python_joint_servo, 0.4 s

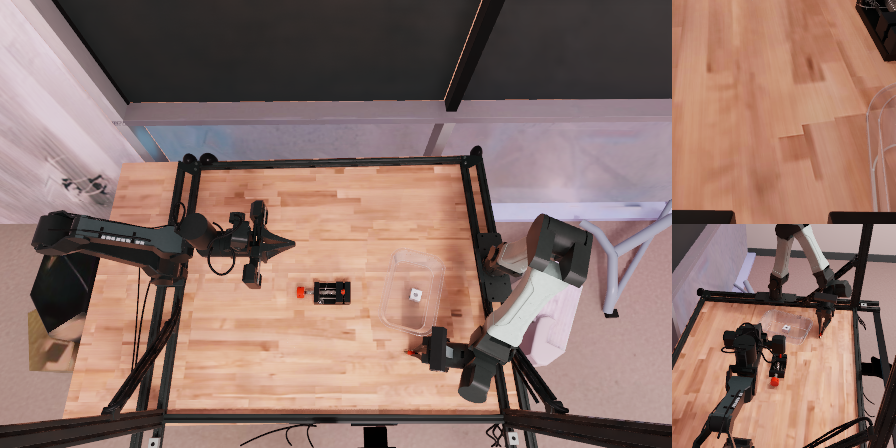R joints 63 100 44 -12 52 61, 242 229 23, 81 -15 -56, -17 -98 1, 8. Camera 452 314 1067, -1 -39 -92, -100 1 0
arm.servo_j([1.097, 1.737, 0.771, -0.202, 0.911, 1.068])
arm.gripper.move(0.008)

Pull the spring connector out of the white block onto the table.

arm.servo_j([1.096, 1.766, 0.770, -0.167, 0.912, 1.069])
arm.gripper.move(0.000)
